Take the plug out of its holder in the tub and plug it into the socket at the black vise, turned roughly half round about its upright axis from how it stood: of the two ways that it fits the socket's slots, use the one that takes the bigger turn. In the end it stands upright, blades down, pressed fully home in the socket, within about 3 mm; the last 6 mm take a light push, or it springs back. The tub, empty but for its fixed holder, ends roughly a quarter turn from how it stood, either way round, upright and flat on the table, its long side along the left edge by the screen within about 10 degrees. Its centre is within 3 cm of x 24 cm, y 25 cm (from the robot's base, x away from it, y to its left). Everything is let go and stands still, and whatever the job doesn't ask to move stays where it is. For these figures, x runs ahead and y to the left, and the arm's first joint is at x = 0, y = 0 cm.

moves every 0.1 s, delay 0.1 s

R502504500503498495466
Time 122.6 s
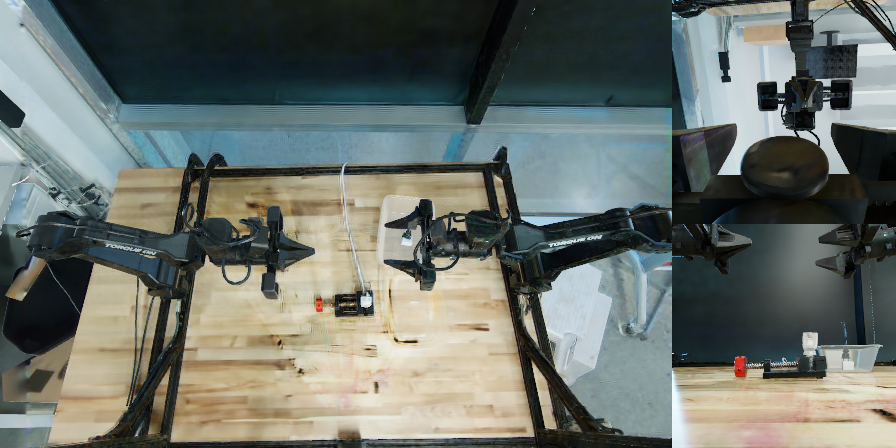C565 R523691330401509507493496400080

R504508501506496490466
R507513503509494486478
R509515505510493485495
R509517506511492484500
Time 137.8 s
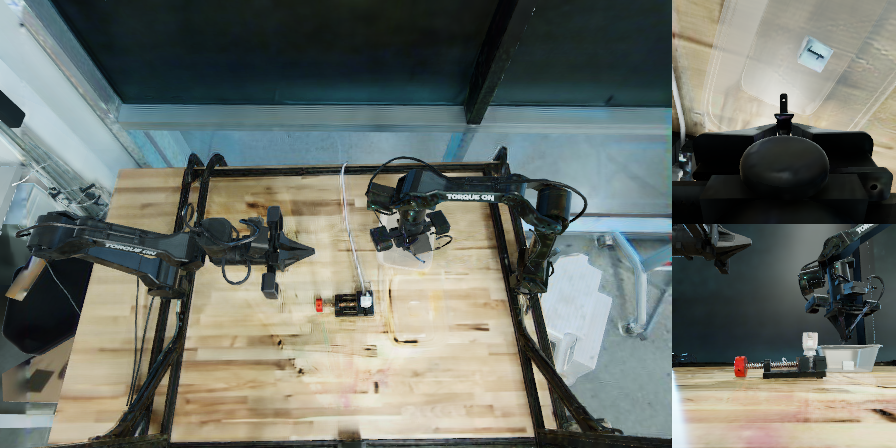C565 R543736346504598483595501530012

hold
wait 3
R498498498501506502490
R495495495501511505490
R492492491501516508490
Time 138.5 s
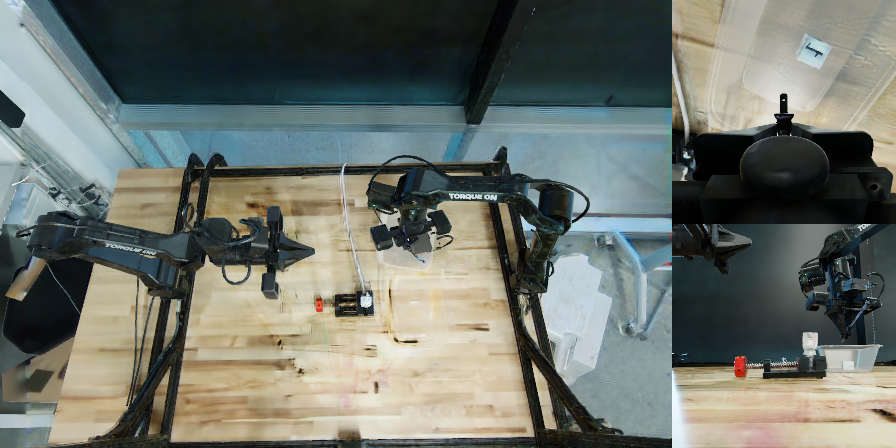C565 R542735346500599484597504523012

R490491489500518508490
R489491488499519508490
R489492488499519509490
R489493487498519509490
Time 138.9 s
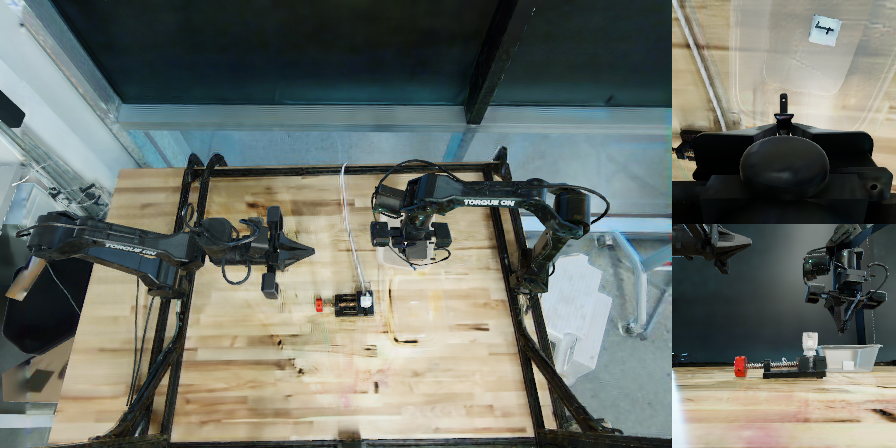C565 R537731340483597486598516494012

R489493486497519509490
R488493487497519509490
R488494487496519509490
R488495486495518509490
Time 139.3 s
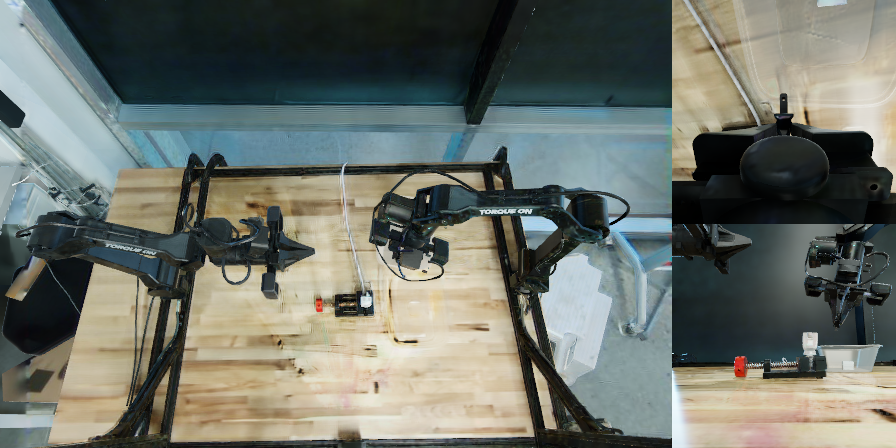C565 R533729335470594488592526471012

R488495486495518509490
R488496486494518509490
R489496486493517510490
R489497486493517510490
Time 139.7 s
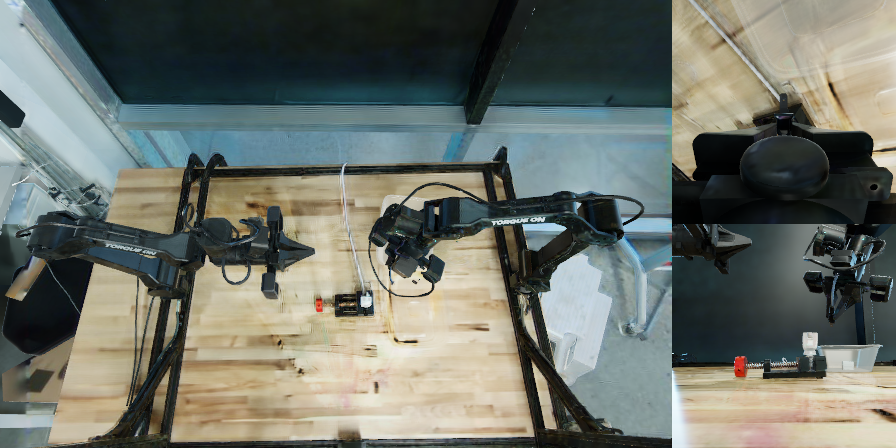C565 R529728330455589489578533448012

R488497487493517510490
R488497487492516509490
R488497486491516510490
R488498486490516510490
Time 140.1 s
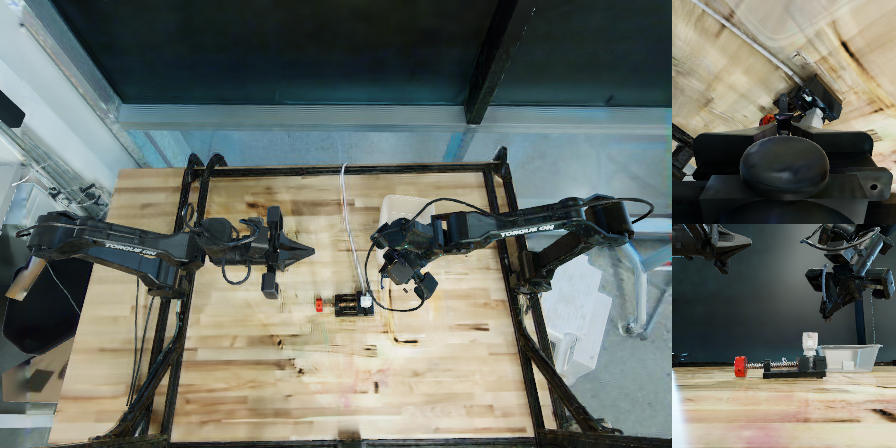C565 R524727324442581492559535428012

R488498486489515510490
R489500487489514510490
R489501486489514510490
R489501488488514510490
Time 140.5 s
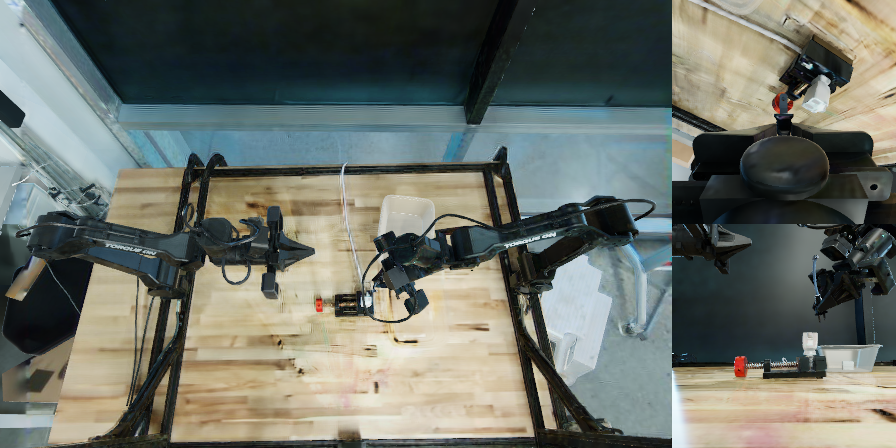C565 R520727318430571494538531413012

R490502489487514510490
R492503490487513510490
R493504491488511510490
R496503495492507506490
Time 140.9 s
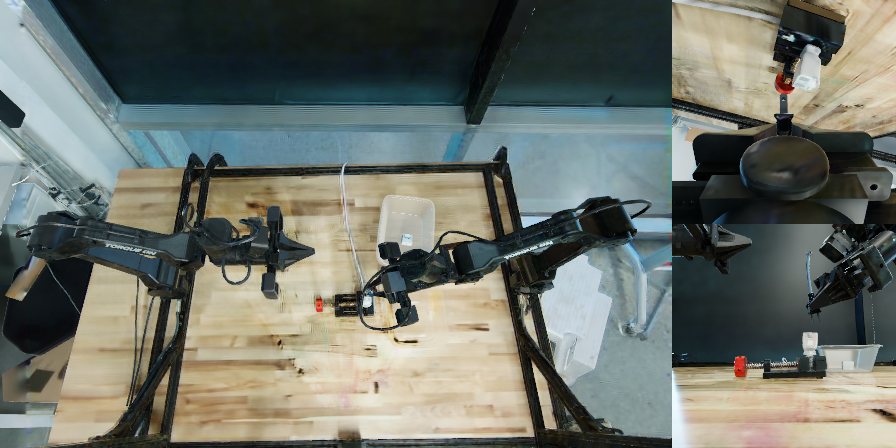C565 R516728313419559496517517403012

R497502497492506506490
R497502497491507507490
R497503496491507507490
R497503497491506507490
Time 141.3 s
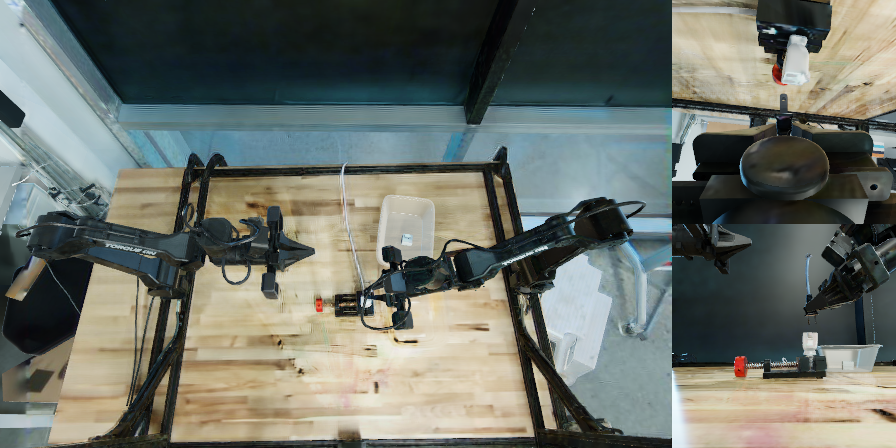C565 R515729312414552497508508401012

R498504497490506507490
R499503498494504504490
R500502499498502501490
R500501499
